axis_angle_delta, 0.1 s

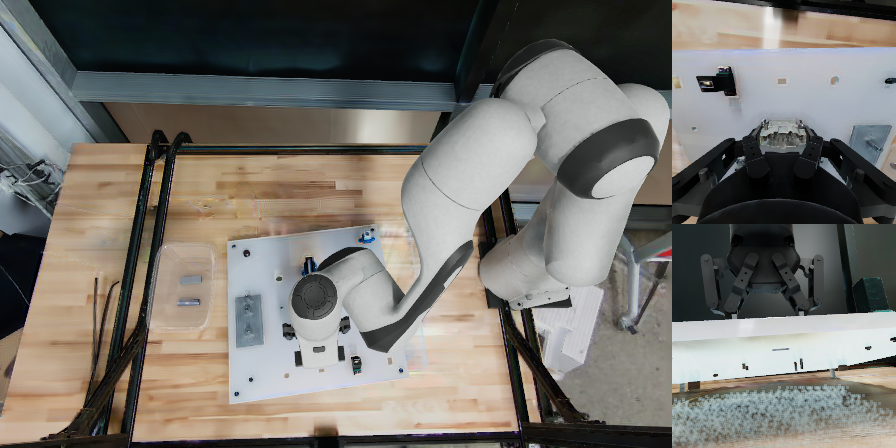R 479 155 80, -1 0 -100, 99 10 -1, 61. Camera 476 314 1041, -4 -40 -91, -100 2 4

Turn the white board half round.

position: 0.2 -0.3 -0.5; rotation: 0.09 -0.08 -0.99 3.3; gripper: 2.1
